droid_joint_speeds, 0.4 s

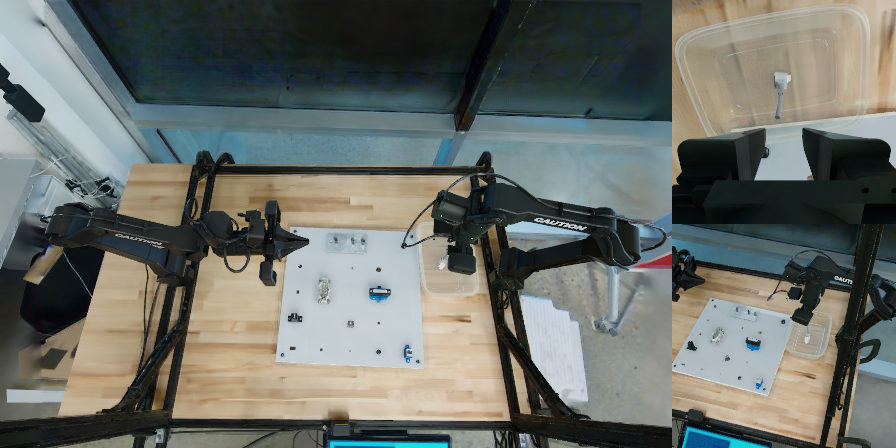R joints -17 64 57 -76 -2 -8, 175 -47 148, 11 0 -99, 14 99 2, 32. Camera 470 306 1026, 0 -43 -91, -100 -2 0

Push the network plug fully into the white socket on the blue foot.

[0.00, 0.07, -0.03, -0.03, 0.03, 0.00, 0.60]
